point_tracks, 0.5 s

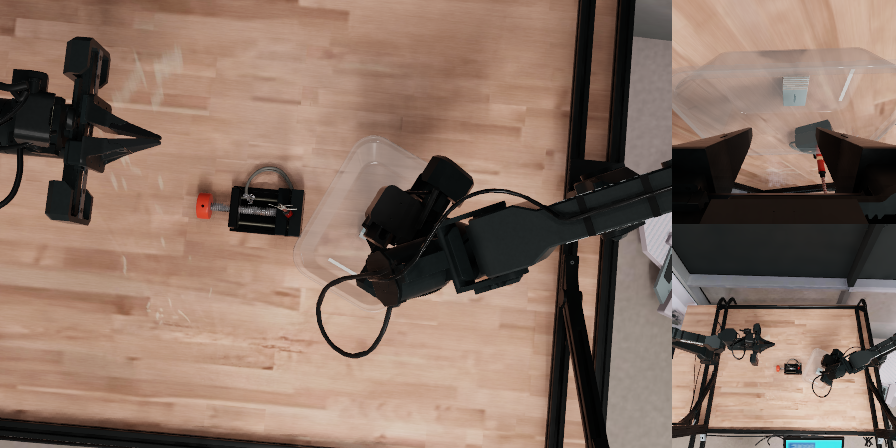R 66 -4 980, -44 -20 87, -53 84 -8, 61. Camera 1054, 0 -8 -100
0: (439.7, 241.3, 0.875)
1: (403.8, 194.7, 0.983)
2: (371.0, 247.5, 0.977)

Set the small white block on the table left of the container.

0: (404.1, 238.8, 0.896)
1: (393.7, 205.0, 1.015)
2: (359.3, 253.6, 1.011)
